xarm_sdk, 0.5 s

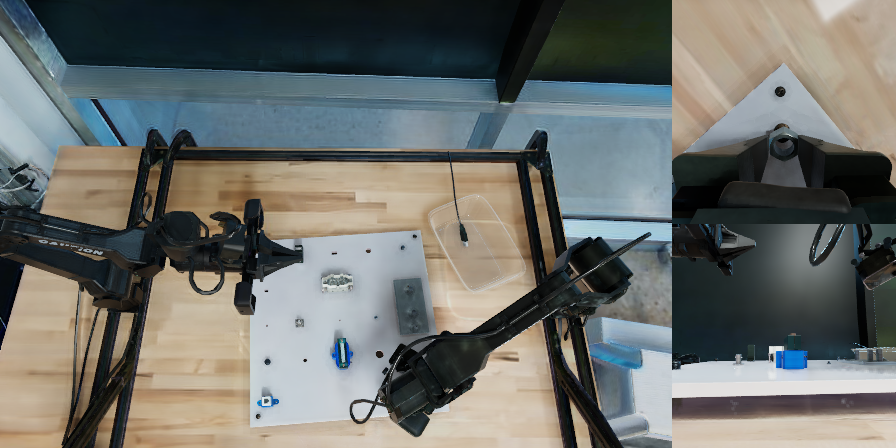R 306 175 59, 0 2 -100, 60 80 1, 23. Camera 480 297 1044, -1 -43 -90, -100 1 1
arm.set_servo_cartesian([306.0, 174.9, 58.9, 179.3, -0.7, 143.5])
arm.set_gripper_position(248)

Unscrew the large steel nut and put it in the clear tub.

arm.set_servo_cartesian([281.5, 130.8, 90.1, 178.8, -0.3, 137.6])
arm.set_gripper_position(0)
